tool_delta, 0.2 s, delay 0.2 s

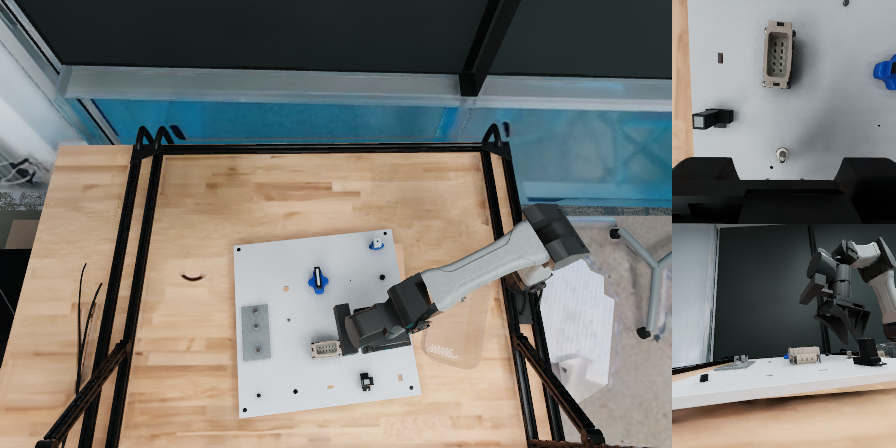R 135 980 184, -18 98 -2, -20 -2 98, 36. Camera 1057, 1 92 40, 100 -1 0

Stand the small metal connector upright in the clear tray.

R512497530501503500499
